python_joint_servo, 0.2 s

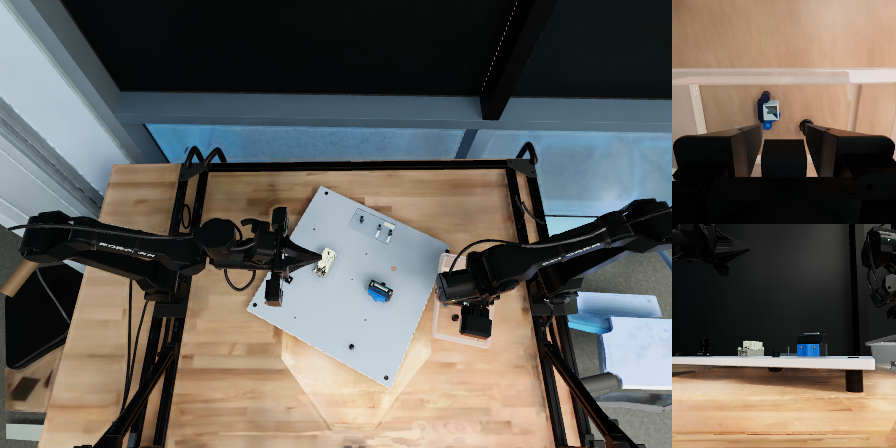R joints 11 77 44 -57 -1 23, 191 40 59, -1 1 -100, 20 98 1, 36. Camera 480 311 1054, 2 -43 -90, -100 -1 -2
arm.servo_j([0.193, 1.347, 0.766, -0.998, -0.013, 0.395])
arm.gripper.move(0.036)

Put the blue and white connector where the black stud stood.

arm.servo_j([0.159, 1.257, 0.717, -1.006, -0.007, 0.360])
